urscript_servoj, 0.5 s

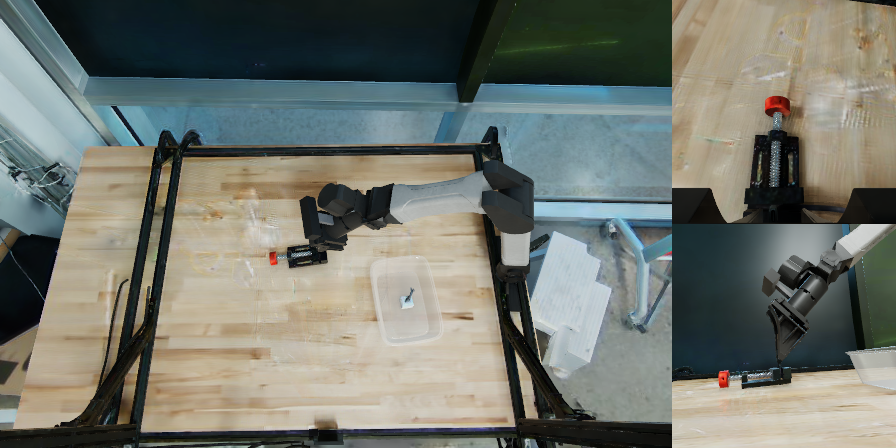R joints -11 111 76 -13 -13 -15, 474 -65 63, 68 9 -73, 15 -99 2, 33. Camera 445 322 1072, -1 -40 -92, -100 1 0
servoj([-0.1896, 1.9367, 1.3193, -0.2261, -0.2182, -0.2684])
rq_move(141)

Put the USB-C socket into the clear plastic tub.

servoj([-0.1855, 1.9304, 1.3253, -0.2214, -0.2475, -0.2504])
rq_move(138)
